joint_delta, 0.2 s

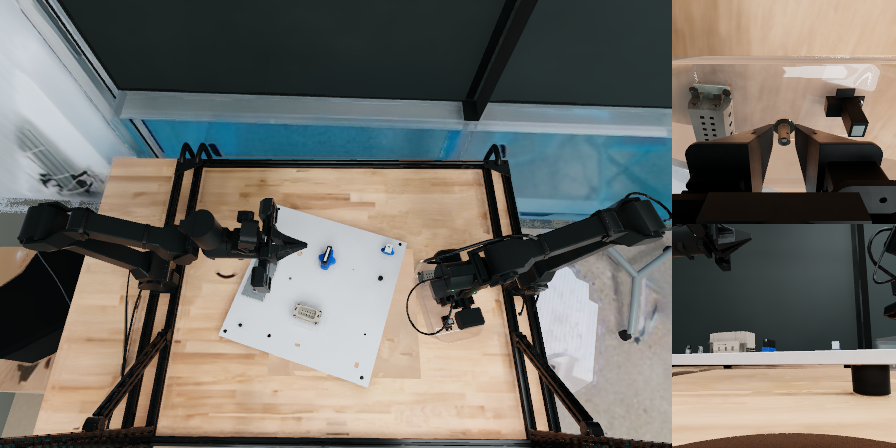R joints 13 65 34 -44 0 0, 202 47 53, 24 6 -97, -23 97 0, 16. Camera 466 308 1027, 1 -42 -91, -100 -2 0

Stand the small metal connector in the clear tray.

R496536448588496495484
